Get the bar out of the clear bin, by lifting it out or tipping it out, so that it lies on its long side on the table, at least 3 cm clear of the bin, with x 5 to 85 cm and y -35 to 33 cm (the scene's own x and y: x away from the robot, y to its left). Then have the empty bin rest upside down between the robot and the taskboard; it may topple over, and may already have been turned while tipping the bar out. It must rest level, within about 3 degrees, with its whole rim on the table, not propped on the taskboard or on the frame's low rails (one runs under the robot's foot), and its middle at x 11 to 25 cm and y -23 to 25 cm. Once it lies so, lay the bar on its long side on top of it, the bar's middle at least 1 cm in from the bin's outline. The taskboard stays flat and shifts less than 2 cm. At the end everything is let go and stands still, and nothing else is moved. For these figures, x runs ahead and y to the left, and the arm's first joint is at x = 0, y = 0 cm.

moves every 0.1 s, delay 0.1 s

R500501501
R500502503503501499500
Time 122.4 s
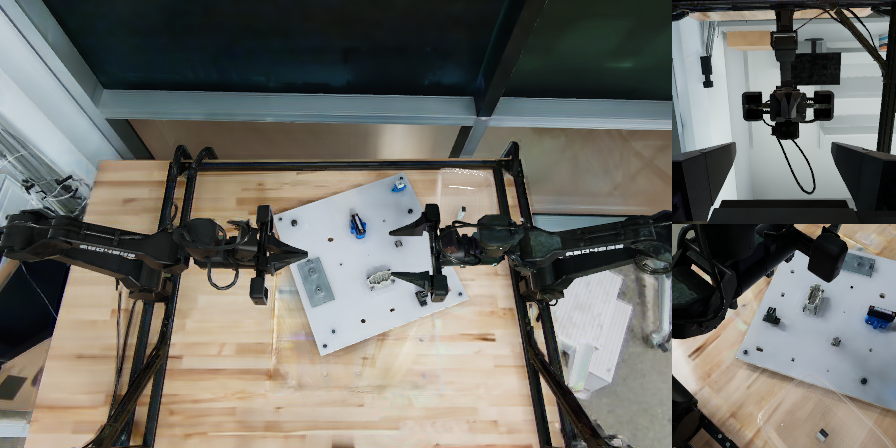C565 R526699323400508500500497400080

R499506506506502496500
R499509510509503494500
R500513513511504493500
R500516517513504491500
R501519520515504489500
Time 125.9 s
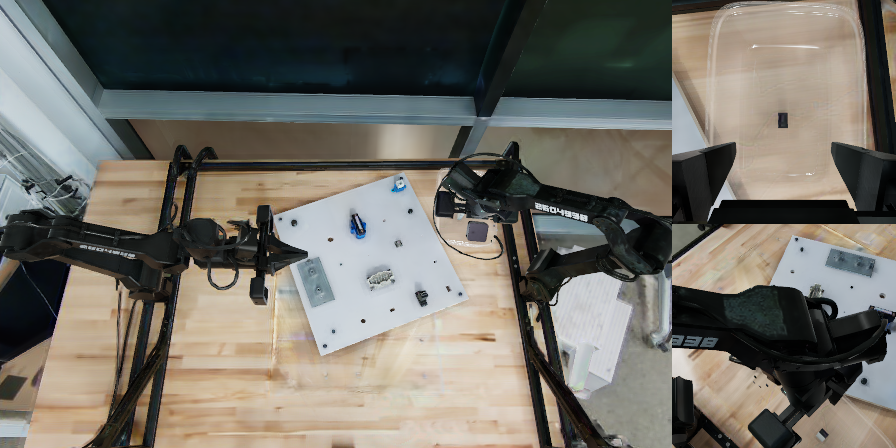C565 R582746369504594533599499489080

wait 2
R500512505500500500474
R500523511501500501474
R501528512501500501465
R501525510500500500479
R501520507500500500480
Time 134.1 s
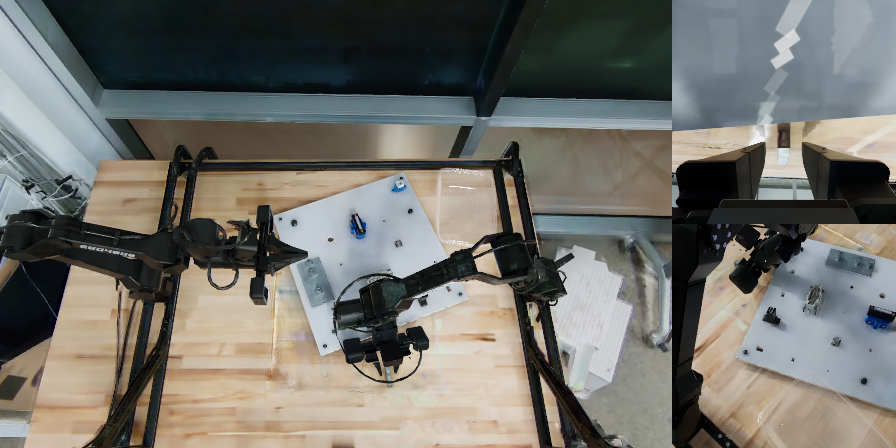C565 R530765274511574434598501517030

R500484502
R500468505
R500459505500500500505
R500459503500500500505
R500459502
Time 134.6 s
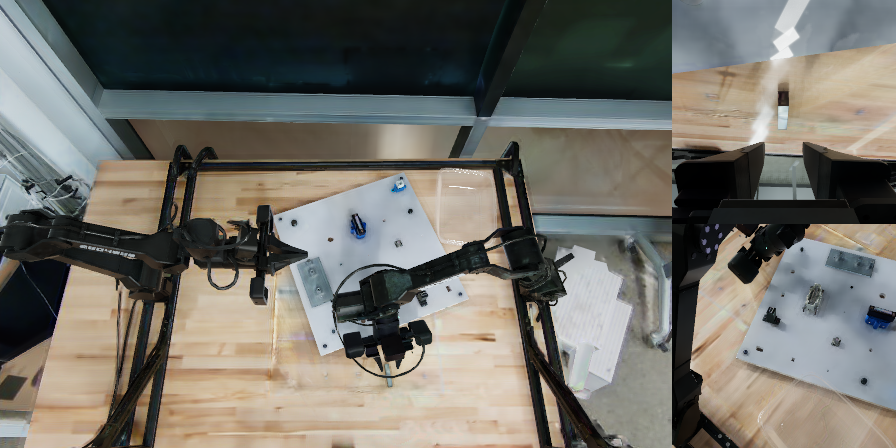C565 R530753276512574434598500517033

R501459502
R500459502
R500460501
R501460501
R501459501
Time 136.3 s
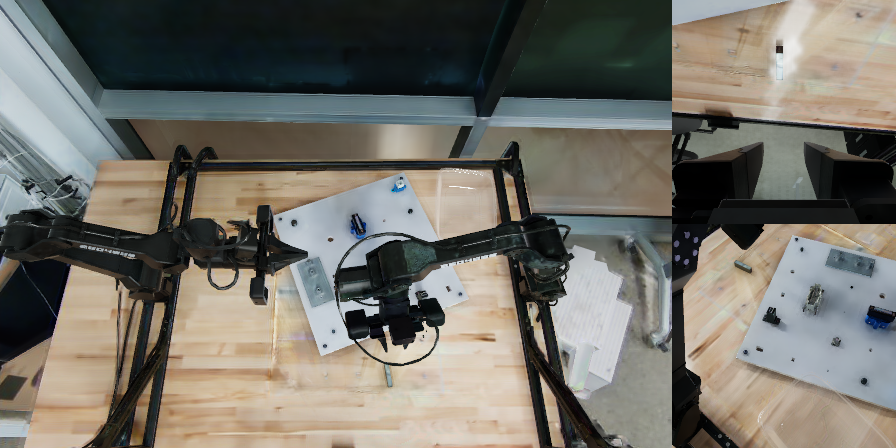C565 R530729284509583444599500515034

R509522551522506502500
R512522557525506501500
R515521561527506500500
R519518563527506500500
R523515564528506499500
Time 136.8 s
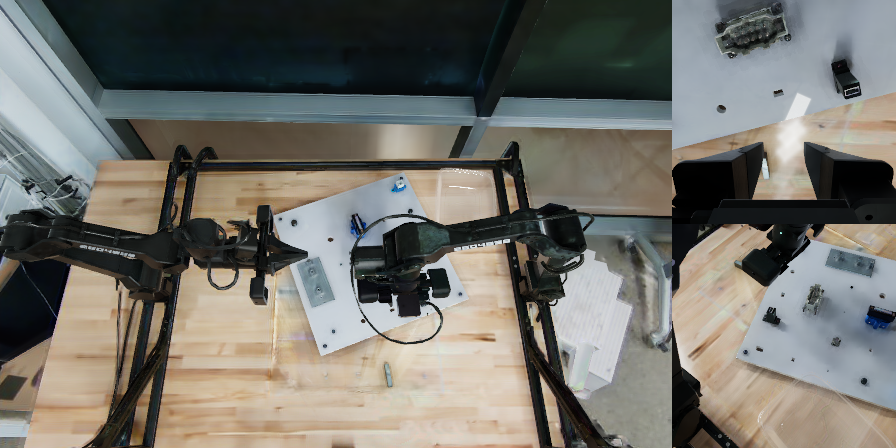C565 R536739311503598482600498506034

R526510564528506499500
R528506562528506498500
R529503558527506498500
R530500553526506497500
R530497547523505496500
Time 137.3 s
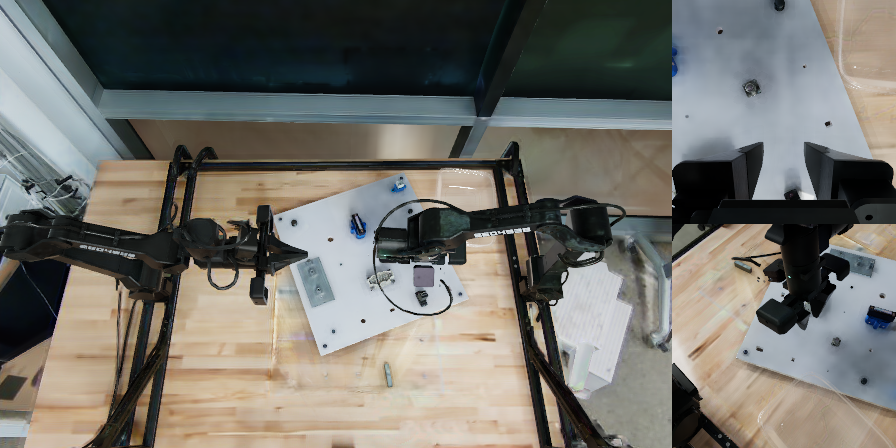C565 R549742342506596528600496495034

R529495540521504496500
R525494533518504497500
R521494526515503497500
R516495518510502498500
R509497510506502499500
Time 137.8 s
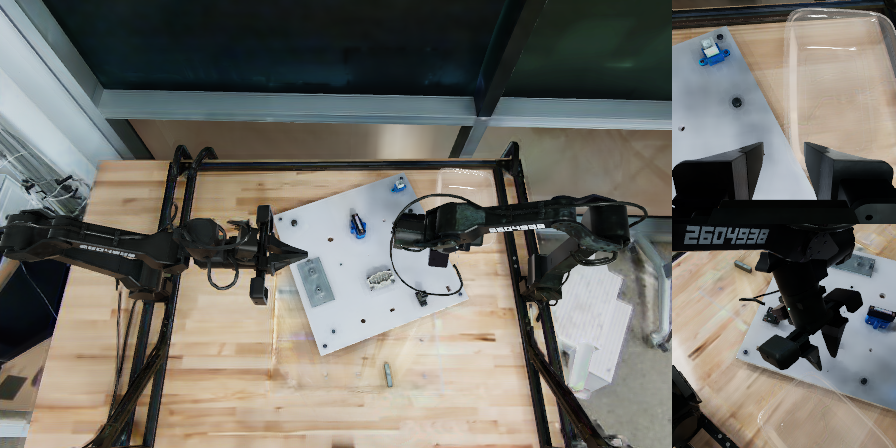C565 R562740359513582556599493487034

R503498504
hold
hold
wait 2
R501511505
R502522509
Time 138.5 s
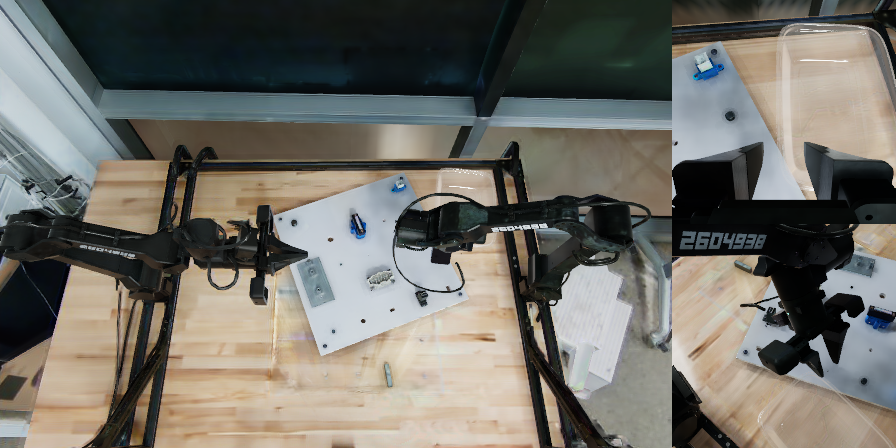C565 R563740361514579559599493485034

R503528511
R503527511
R502524510
R502521509
R503518507
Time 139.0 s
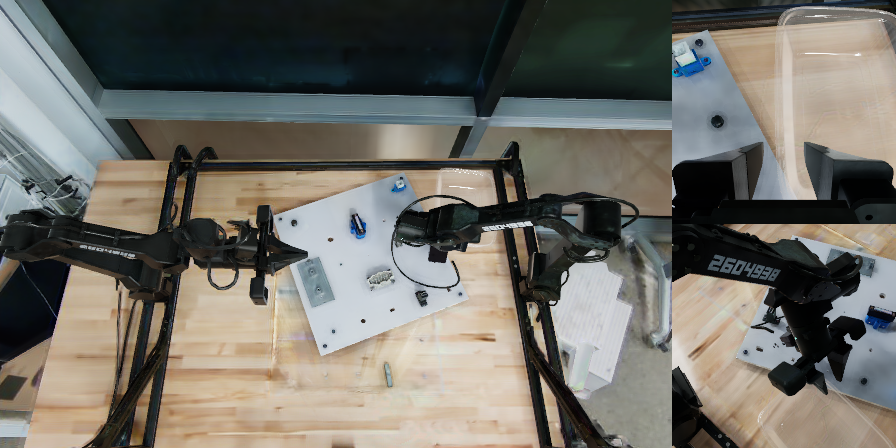C565 R564752366514579559599494485034

R501514506
R501507503500500499466
R501503500500499499466
R501501500500499500478
R502501500500500500489
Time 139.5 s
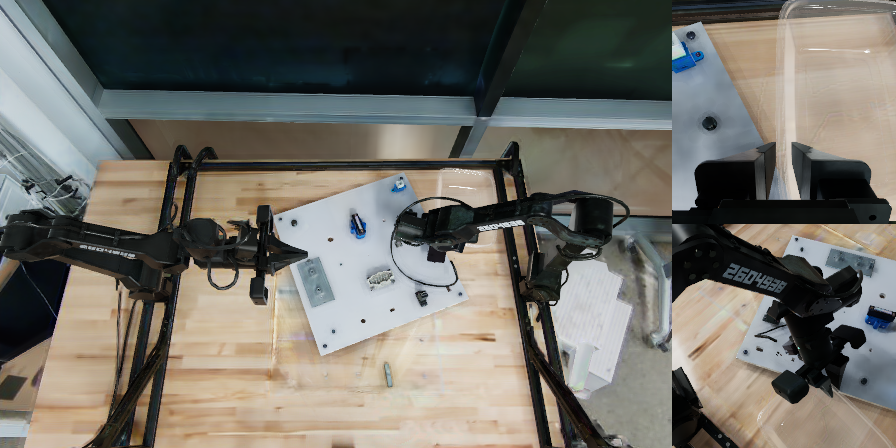C565 R565756368514579559599493486012

R500501500500501500489
R500500499500500500489
R498478493494499504490
R496457487489498508490
R496447481486497509490
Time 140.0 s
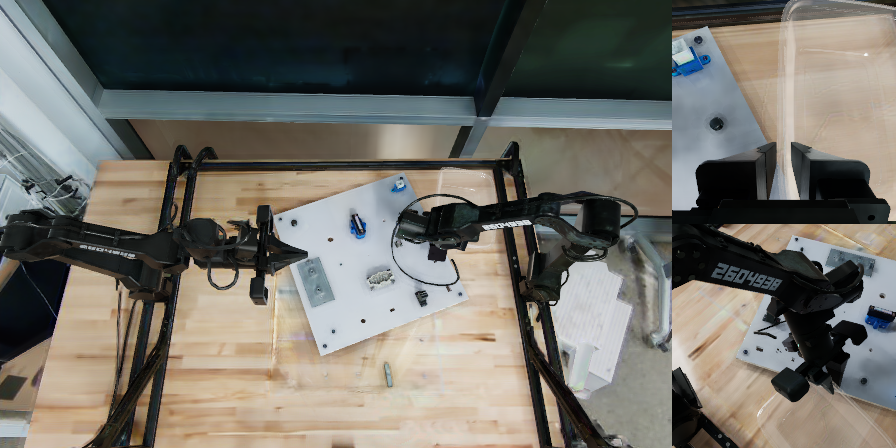C565 R565751367511582556599495487010

R495448477485497509493
R496450471484496509494
R498452468484496509494
R499472480491497505494
R500491494497499502494
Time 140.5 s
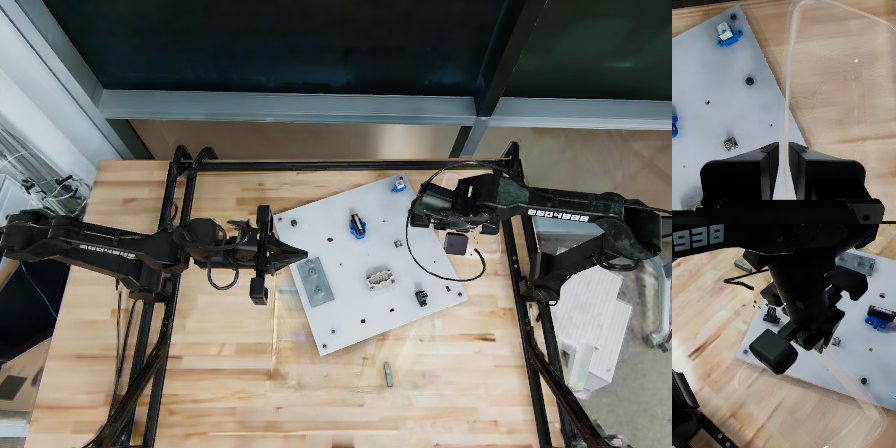C565 R562727354495594532599508492007

hold
hold
hold
hold
R499485483494498503494
R498471466486496507494
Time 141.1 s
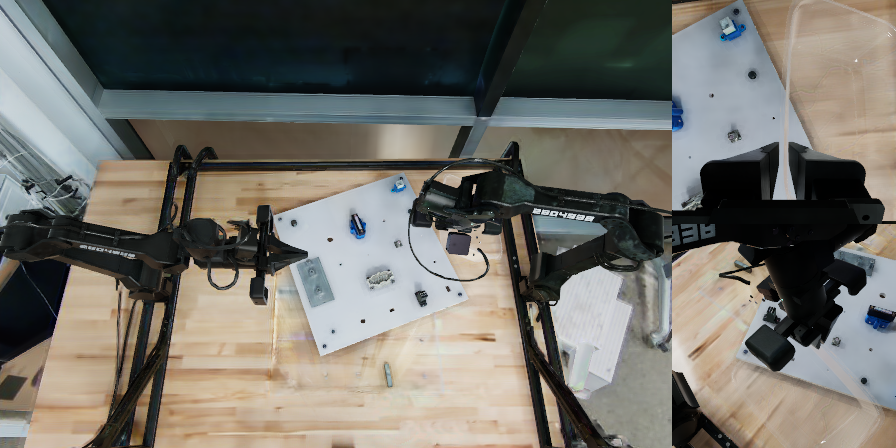C565 R562725353493595530599510493007

R498471461484495508494
R500479464486495506494
R499484471489496505494
R499486469488496504494
R499487466487496505494
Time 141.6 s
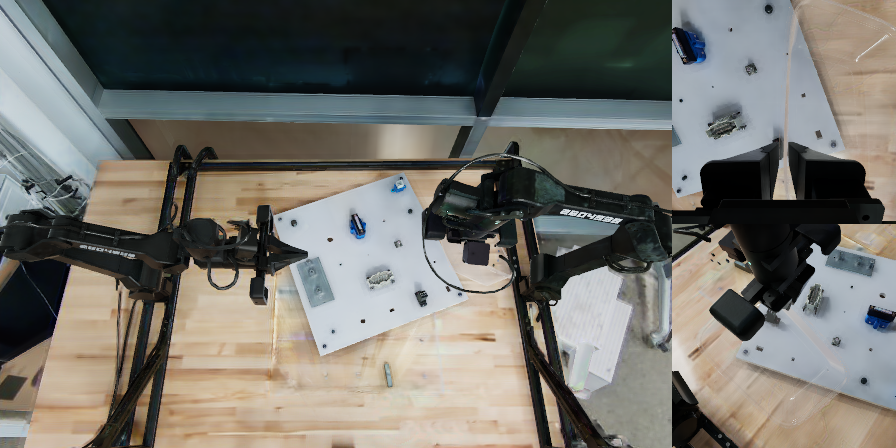C565 R561714336482598507598518497007

R500489469488496504494
R500492469487496504494
R500493465486495504494
R500494470488495504494
R501495470488495504494
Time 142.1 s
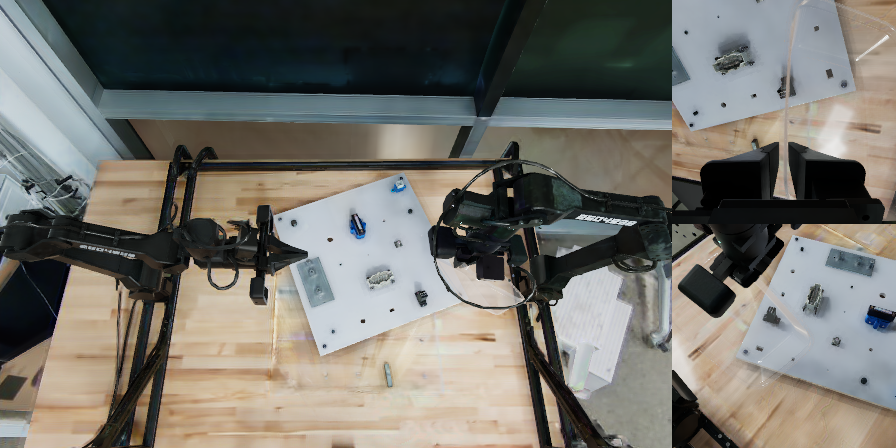C565 R561709319476596483597525499007

R501497467486495504494
R500498473488496503494
R500498473487495502494
R501497467484494503494
R501499463481493503494
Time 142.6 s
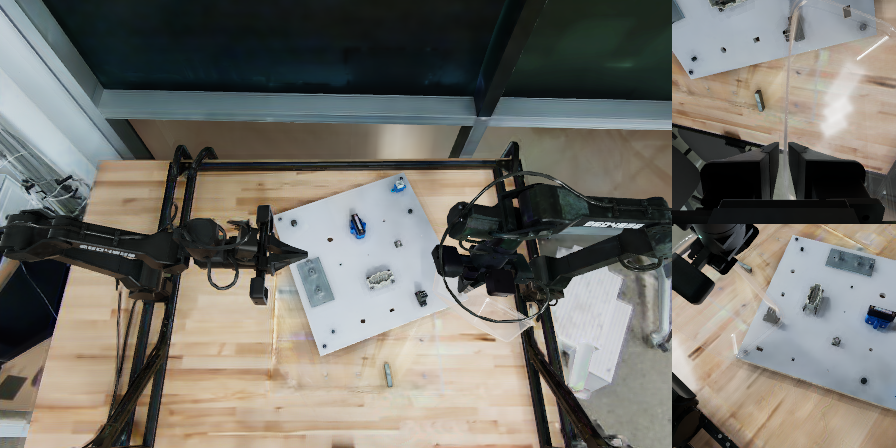C565 R562708305473588461595530501007

R501501466481493502494
R501505470481493501494
R501508472481493501494
R499512476481494501494
R498514478481494501494
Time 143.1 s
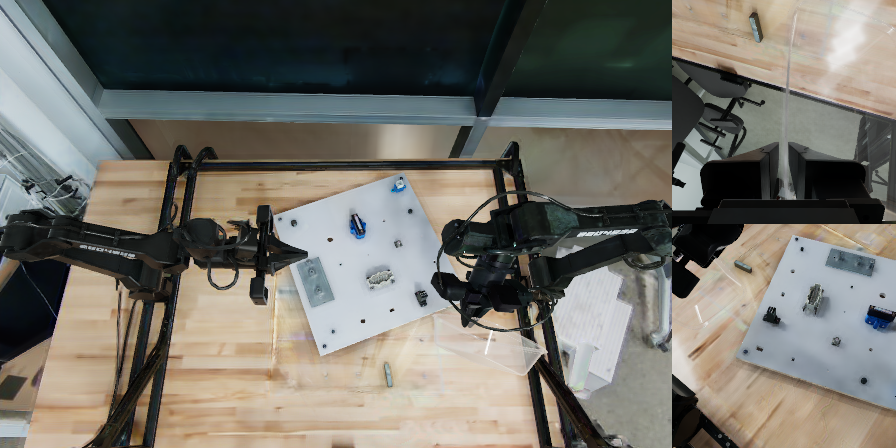C565 R562710289477569431594533502007

R497517481481494500494
R496519483481494500494
R495521486481494499494
R493522487480495499494
R492523489482496499494
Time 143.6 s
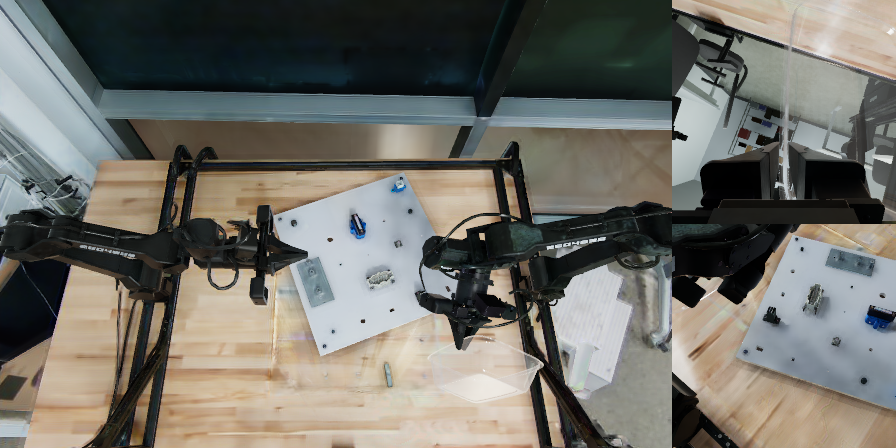C565 R560720280484542411594533499007

R493521491485496498494
R493517493488497498494
R496509496493498499494
R497507496495499499494
R496508497495499499494
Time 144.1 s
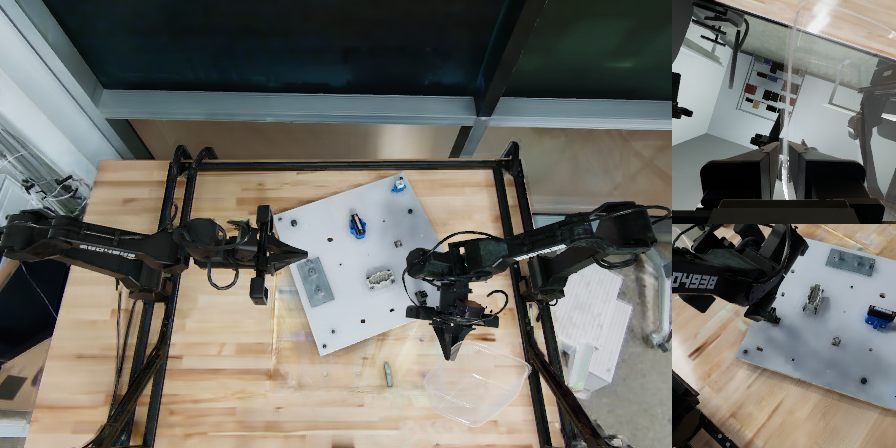C565 R557727277489523403595531497007

R496509497495499499494
R496507497496499500494
R497506497496500499494
R498505497497500499494
R497505498497499499494
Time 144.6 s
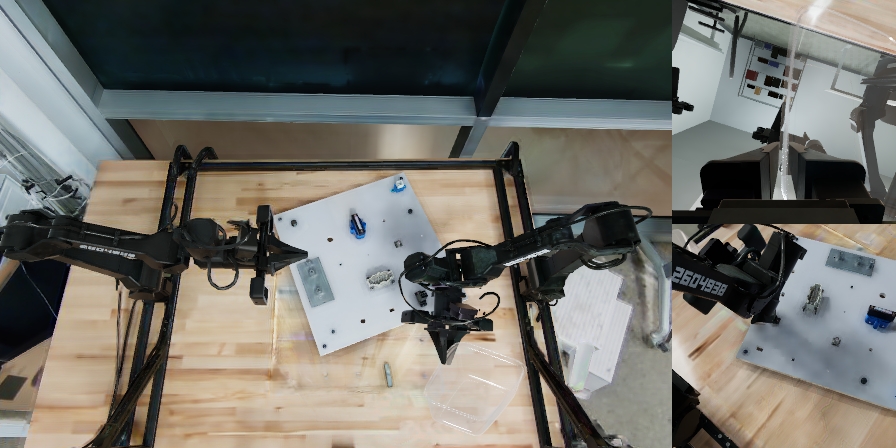C565 R555731275490515402595530495007

R497505498497499500494
R498505499
R499502499
hold
hold
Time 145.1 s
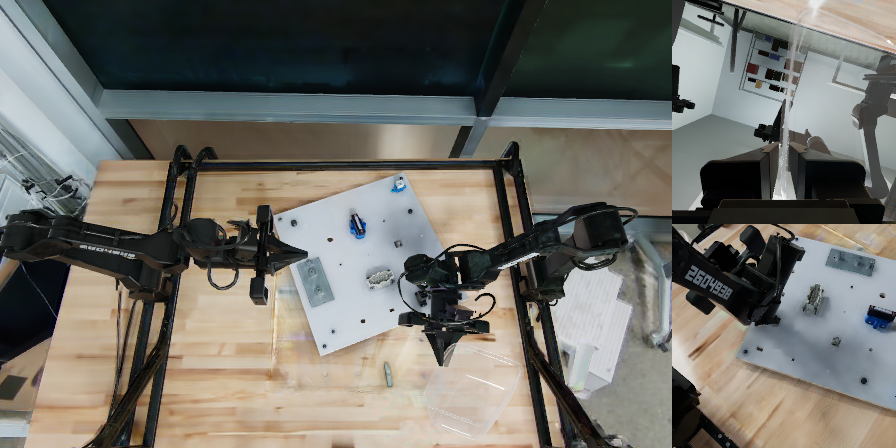C565 R555732274491512401596529495007

hold
hold
R500500500499500500530
R500501500499500500530
R504503512500505496523
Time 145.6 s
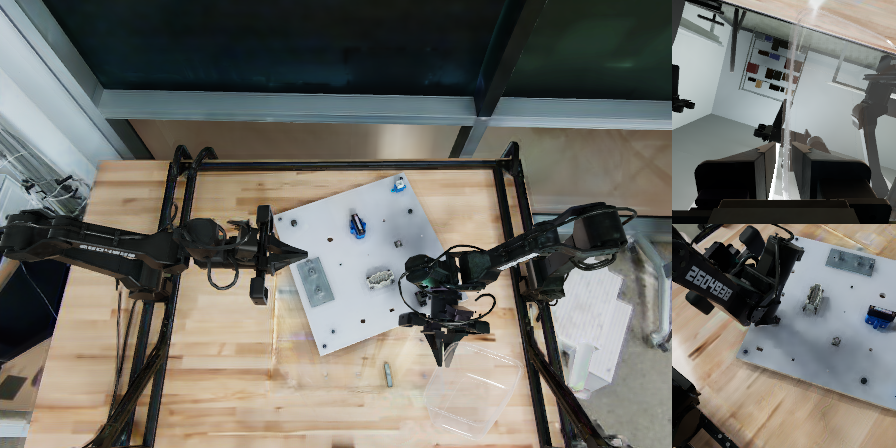C565 R555732274491512401596529495022

R507505523501510493505
R508508528502512492500
R508508527502513492500
R509510526502513493500
R509512525501513492500
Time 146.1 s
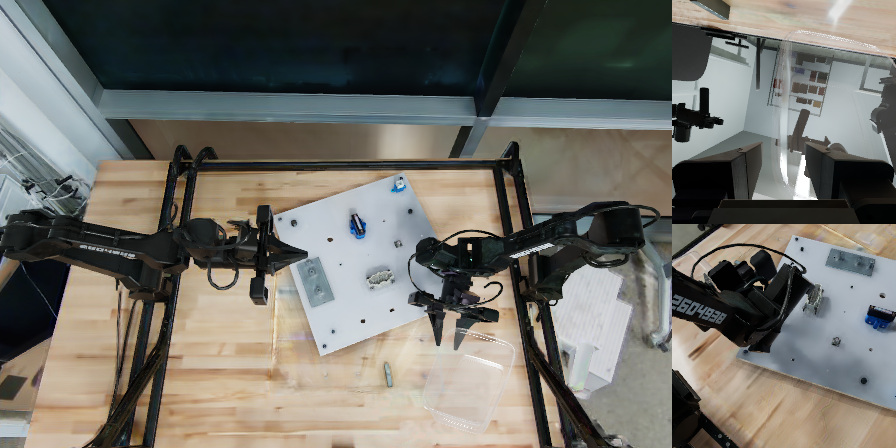C565 R558735285476516404596518479034

R508516523501512492500
R507519521501511493500
R507521520501511493500
R509522519501511493500
R508523518502512493500
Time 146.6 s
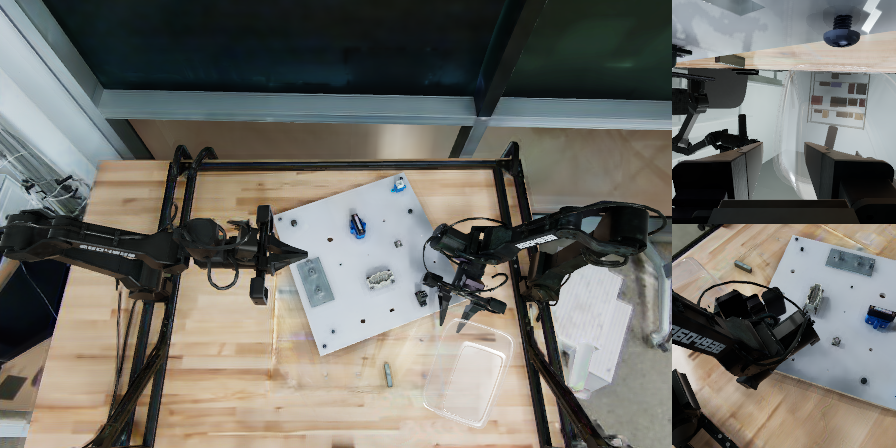C565 R563744296460523411591506460034

R508524517502512493500
R508515519501508496500
R509505521500503498500
R510500521
R510501522
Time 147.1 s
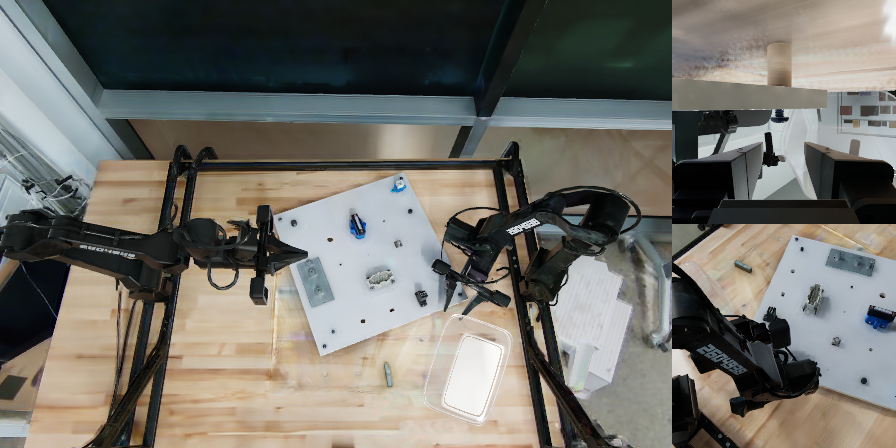C565 R567751305451528417586500449034

R507483517
R504465511
R501457505
R500456503
R500455501
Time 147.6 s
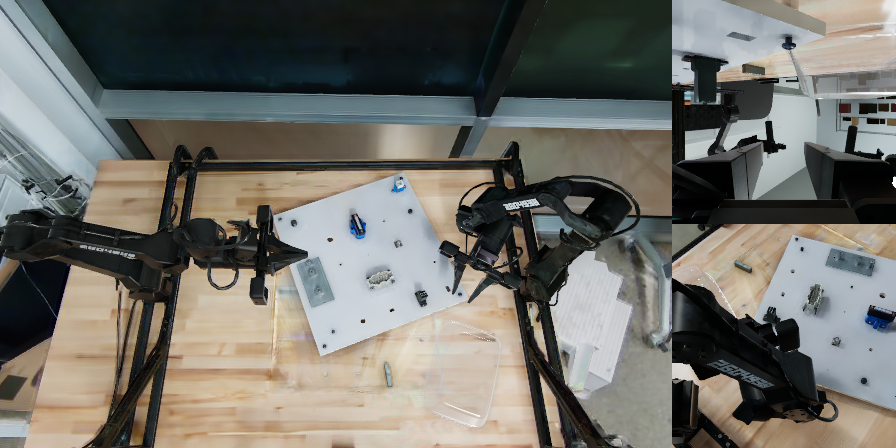C565 R570737311451527417586500449034

R500456501
R499474501
R499493501
R499502501
R498502502
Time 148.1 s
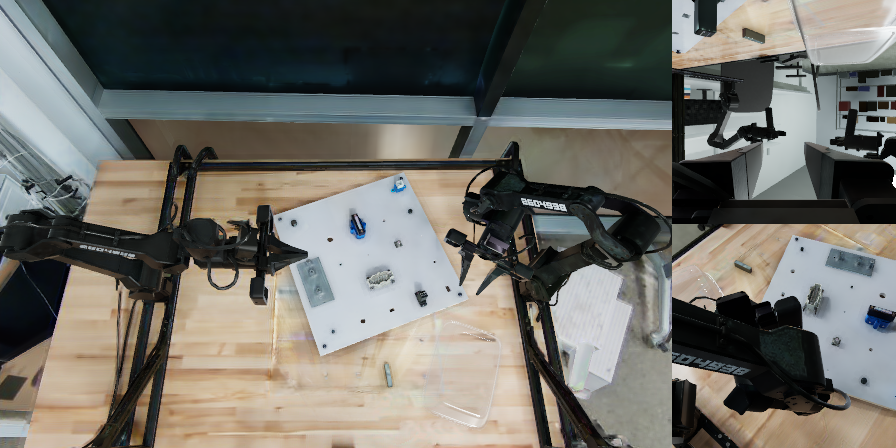C565 R570724312451527417586501449034

hold
R499501501
hold
R500502499501499499500
R500504498503494497500
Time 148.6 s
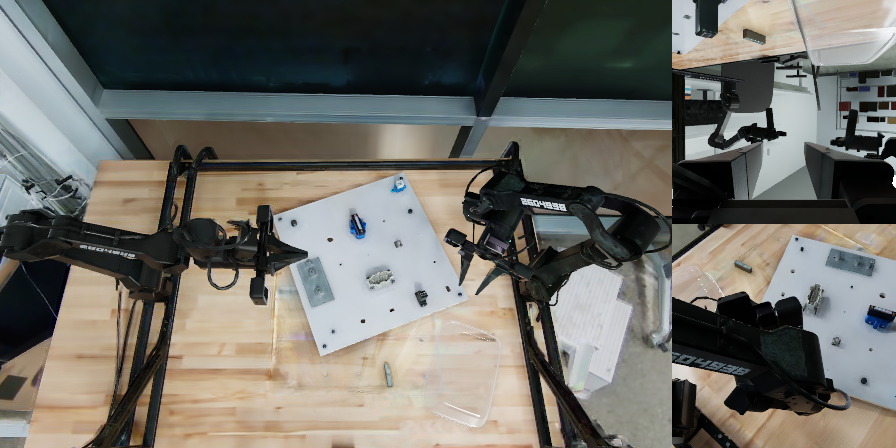C565 R569724312451528417586501449034

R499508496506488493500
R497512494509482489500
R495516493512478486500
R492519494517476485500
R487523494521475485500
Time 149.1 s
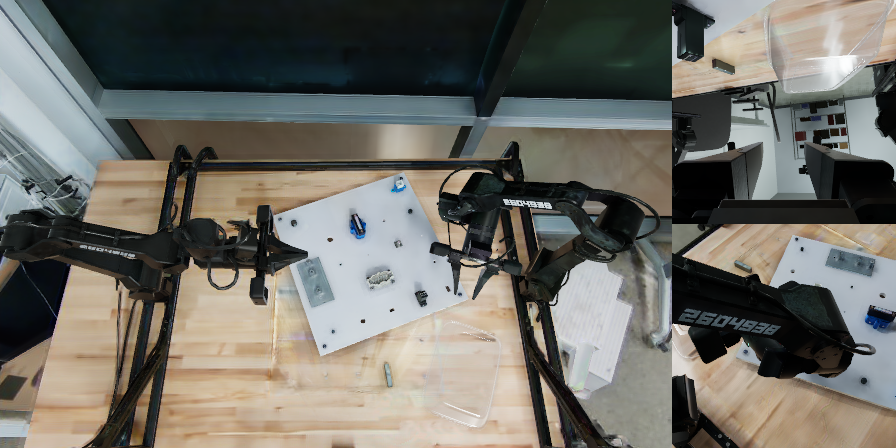C565 R568729309481546413596491474034

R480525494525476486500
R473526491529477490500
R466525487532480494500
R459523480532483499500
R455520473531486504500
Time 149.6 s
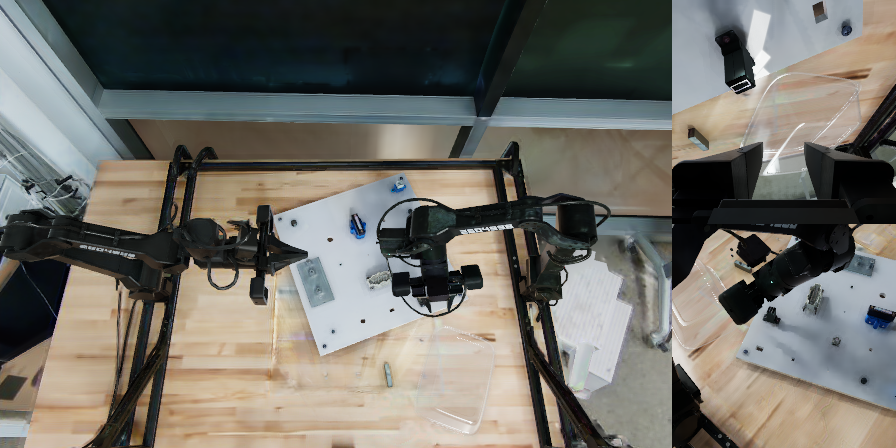C565 R556742304522581446597477505034

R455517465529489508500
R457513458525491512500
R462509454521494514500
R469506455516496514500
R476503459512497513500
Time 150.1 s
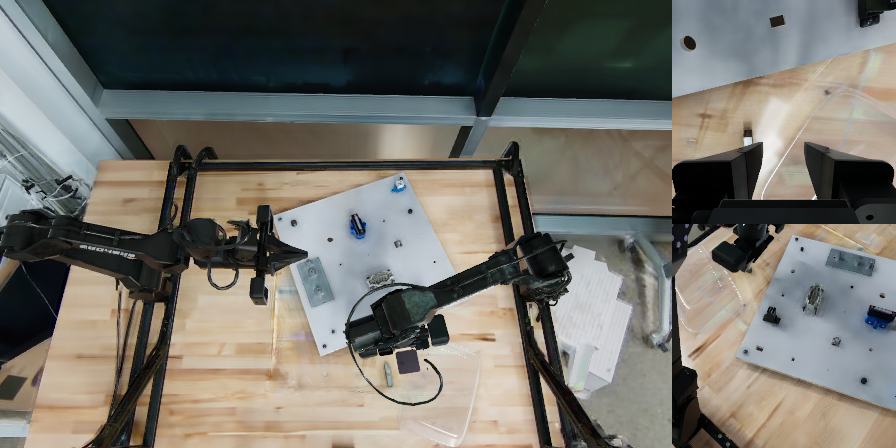C565 R536750284512599490598490514034

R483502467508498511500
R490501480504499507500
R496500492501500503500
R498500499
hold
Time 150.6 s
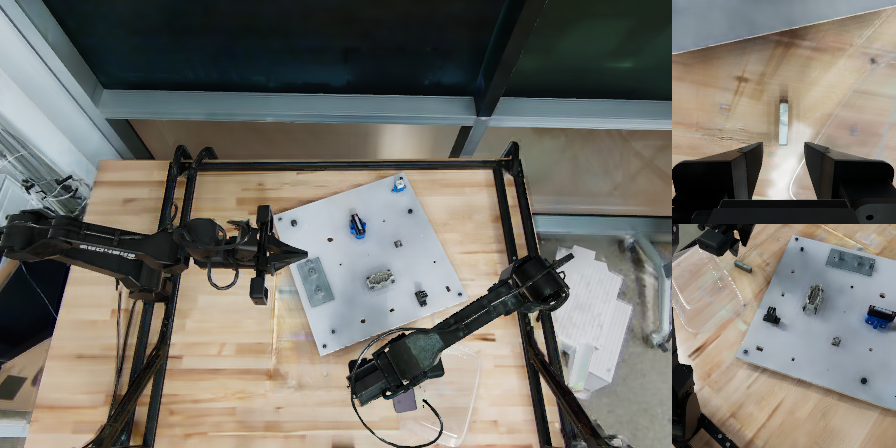C565 R530751273500600500599500516034

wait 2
R499510500
R499520499500502500500
R499525499
R499524499
R499520499500501500500
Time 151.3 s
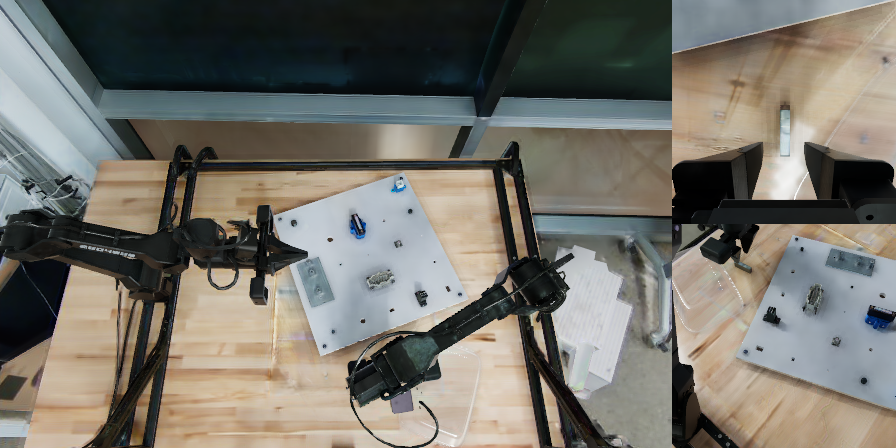C565 R530758273500600500599500514034

R500518500
R500515501500501500494
R499512500500501500494
R499506500500501500467
R499502500500500500470
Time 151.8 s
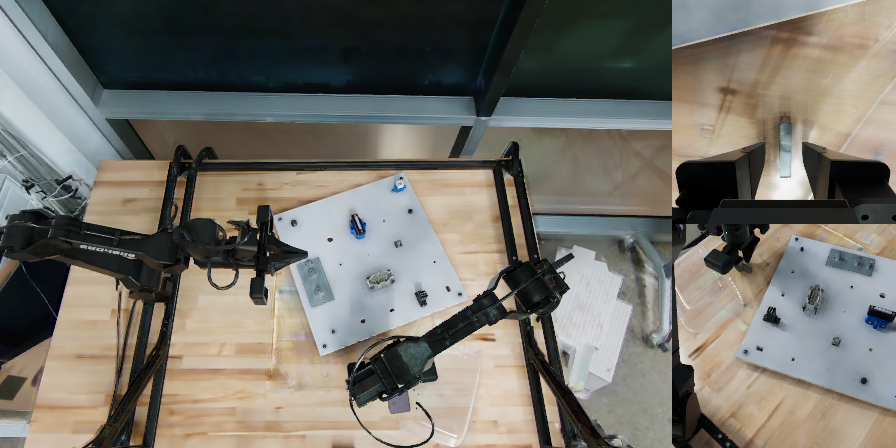C565 R530765273500600500599500513024

R500500500500500500483
R500500500500500500491
R500500500500500500491
R500500500500500500491
R500489500
R500478500
R500464500
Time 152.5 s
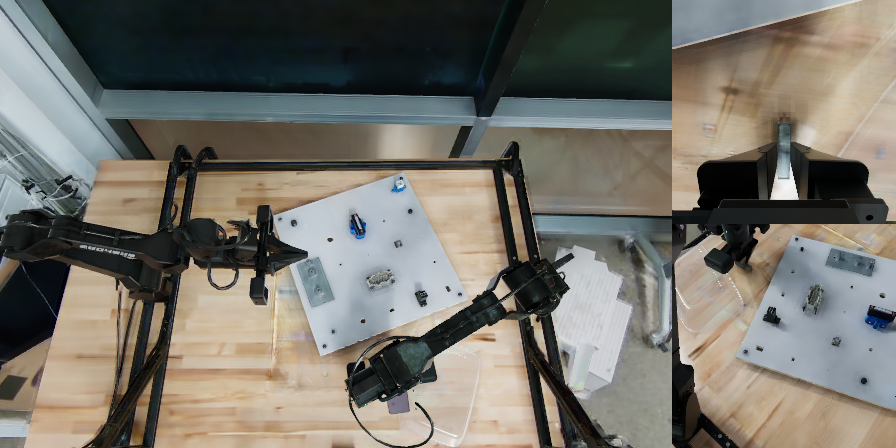C565 R529764273500600500599500513010

R501457501
R501453500
R501453500
R500472500
R500491501
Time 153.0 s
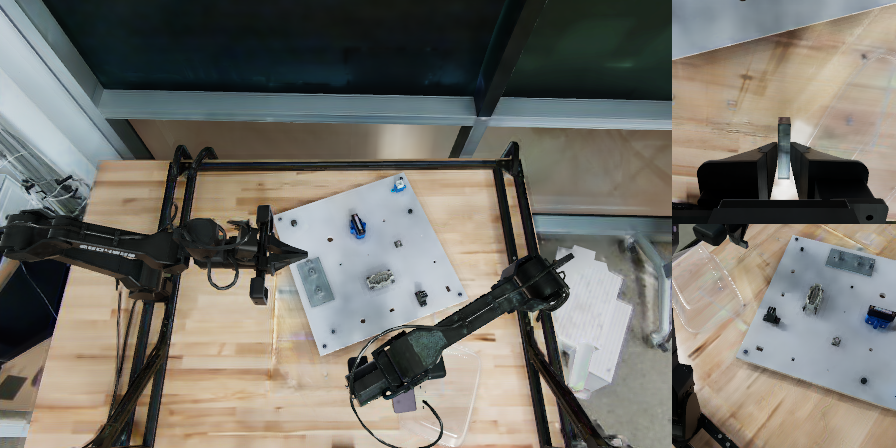C565 R530743273500600500599500513010

hold
hold
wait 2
R507499497500499500491
R523498489500495500491
R545499482500489500491
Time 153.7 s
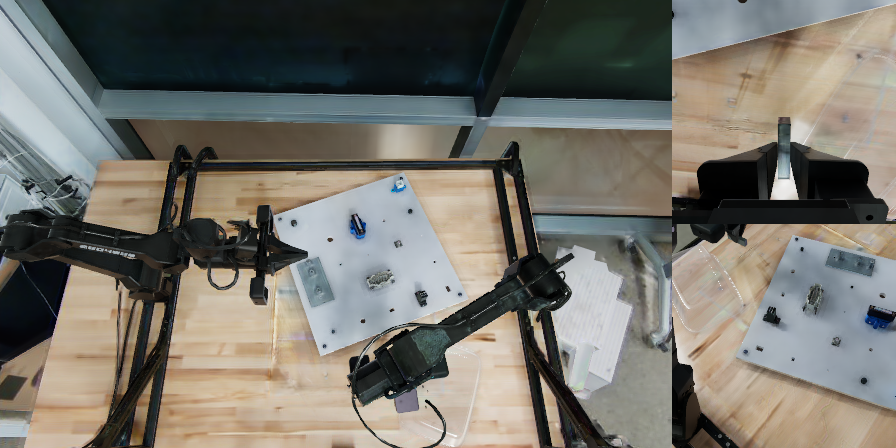C565 R532742273500600500599500514010

R559501481500486500491
R563503486500485500491
R555504493500487500491
R536504498500491500491
R515502500500496500491
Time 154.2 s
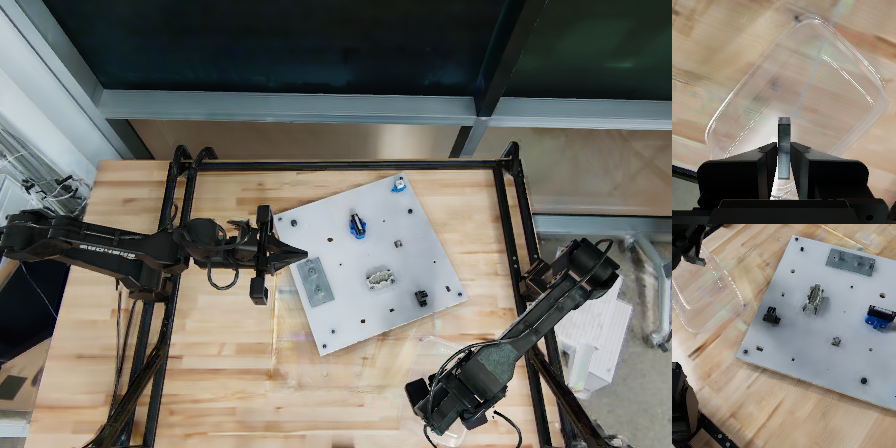C565 R558743266500600500593500536010

R503500500
hold
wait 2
R500506500
R500511499
R500512499
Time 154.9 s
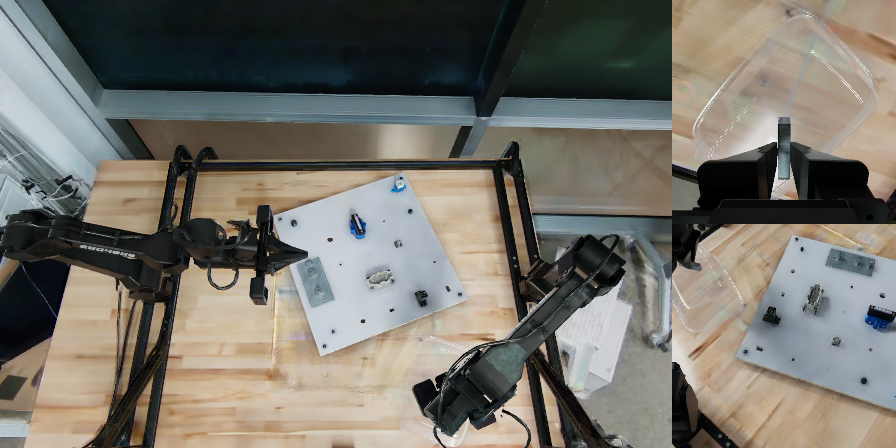C565 R560744266500600500593500537010

R500509499
R500506499
R500505499
R500505500
R500506500
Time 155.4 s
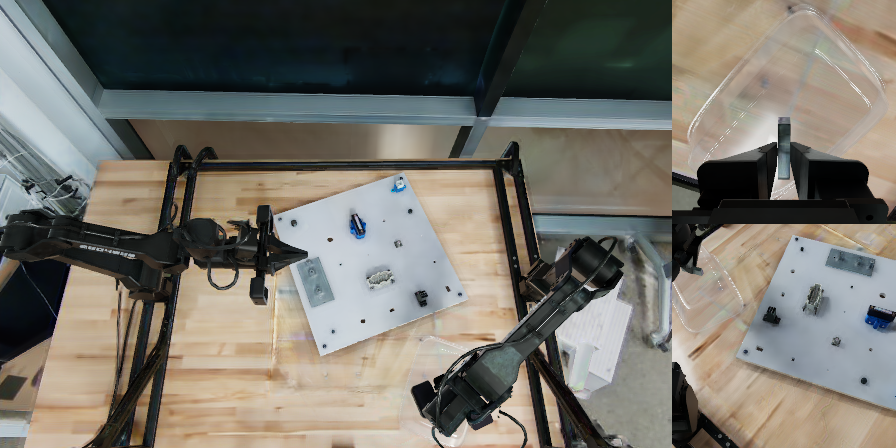C565 R560748266500600500593500538010

R500506500
R501506500
R500503500
R500501500
hold
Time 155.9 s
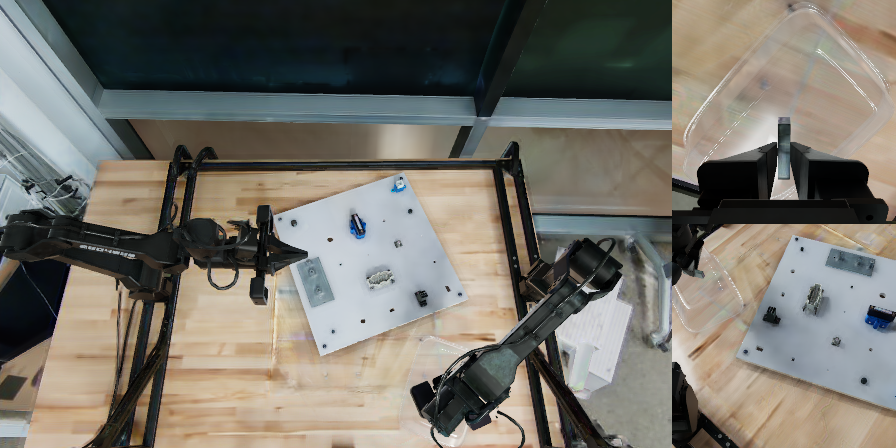C565 R560750266500600500593500538010

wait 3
R500500500500500500523
R500500500500500500523
R500500500500500500518
hold
hold
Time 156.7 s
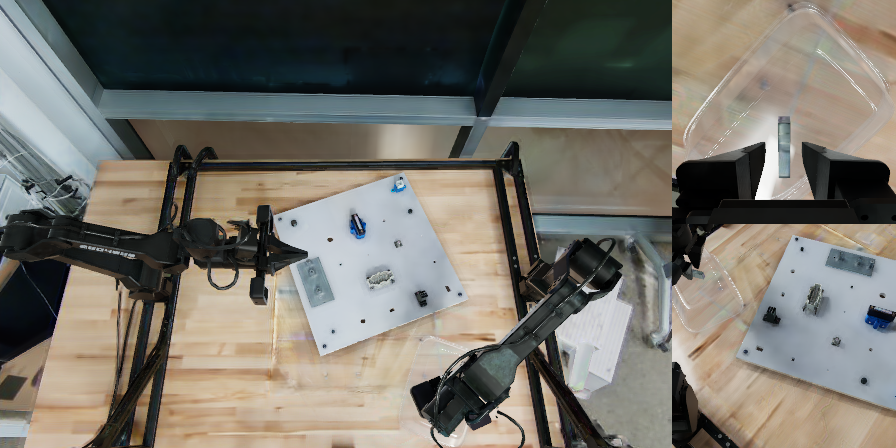C565 R560750266500600500593500538030

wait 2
R500487500500500500507
R500475501500500500507
R501462501500500500510
R501456501500500500507
R501453501500500500510
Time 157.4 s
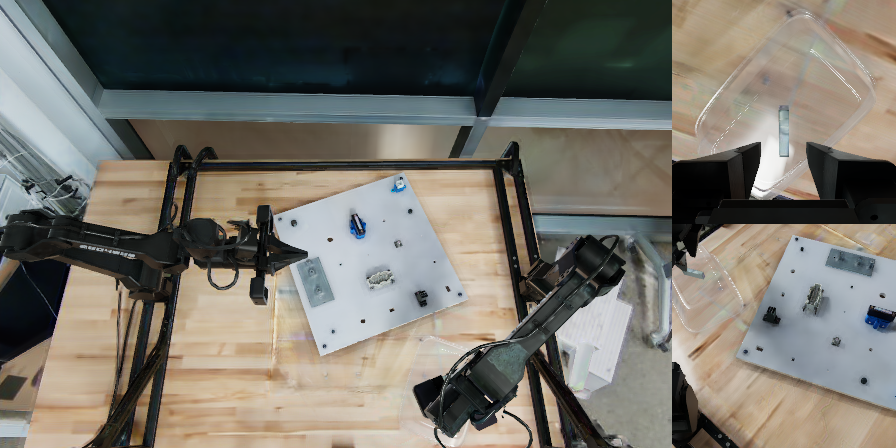C565 R560739266500600500593500538039

R501454500500500500507
R501472500500500500505
R500491500
hold
hold
